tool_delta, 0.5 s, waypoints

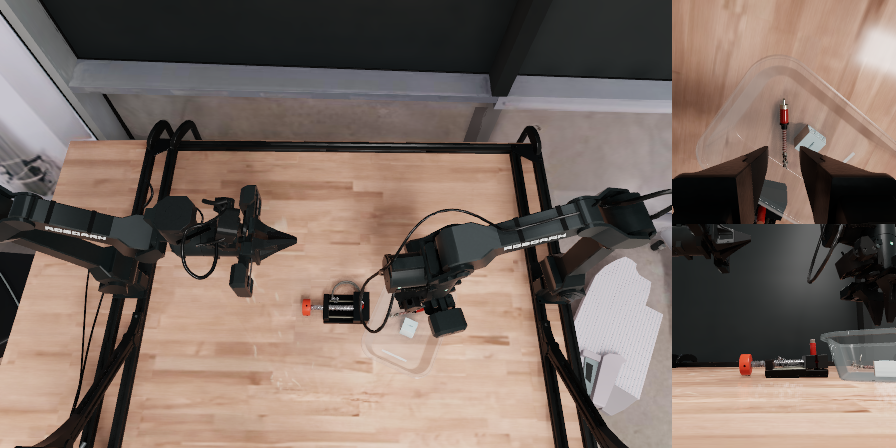R 180 934 284, -3 100 -1, 24 0 -97, 24. Camera 1035, 0 90 43, 100 0 0

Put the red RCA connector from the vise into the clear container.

R513500451500500500500
